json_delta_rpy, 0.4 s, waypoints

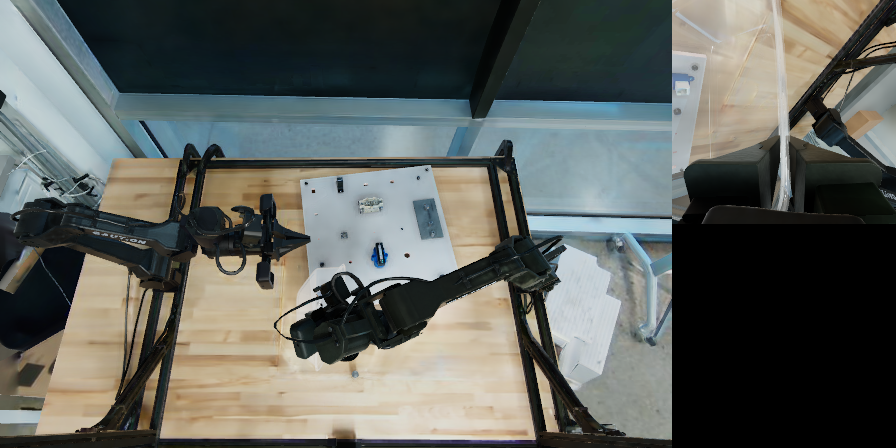R 530 129 230, 67 -27 -69, 70 52 48, 4. Camera 472 308 1024, 1 -43 -90, -100 1 -1

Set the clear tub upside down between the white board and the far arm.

{"arm": {"position": {"x": 80.8, "y": 0.2, "z": -10.0}, "rotation": {"roll": -19.6, "pitch": -17.0, "yaw": 7.8}, "grip": 0.00}}
